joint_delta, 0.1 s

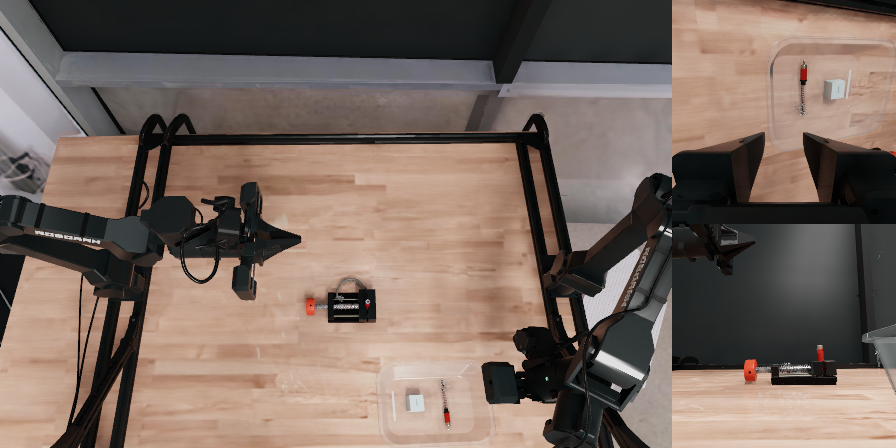R joints 62 82 62 -58 19 148, 182 225 127, 37 1 -93, 93 3 37, 34. Camera 474 311 1012, 0 -41 -91, -100 0 0

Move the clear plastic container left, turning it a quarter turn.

done
